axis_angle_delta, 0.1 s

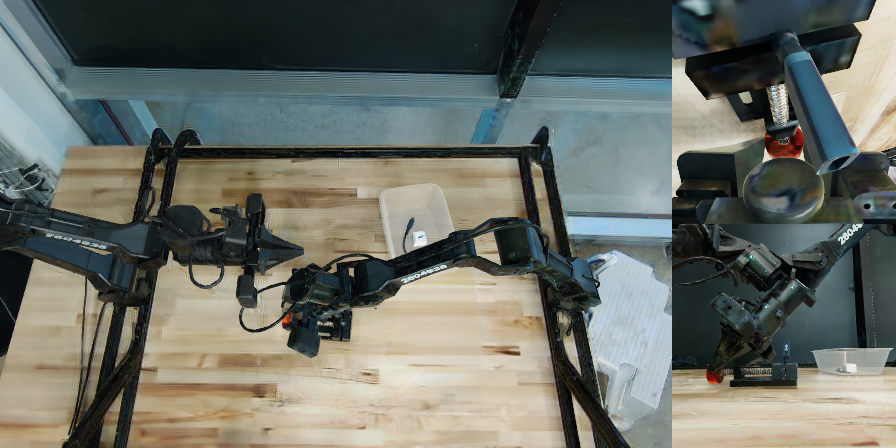R 573 55 27, 66 10 -74, 13 96 25, 35. Camera 455 317 1042, 2 -43 -90, -100 -2 -2

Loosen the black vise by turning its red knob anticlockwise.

position: -0.1 -0.1 0.0; rotation: 0.99 -0.11 0.05 9.5; gripper: 2.4
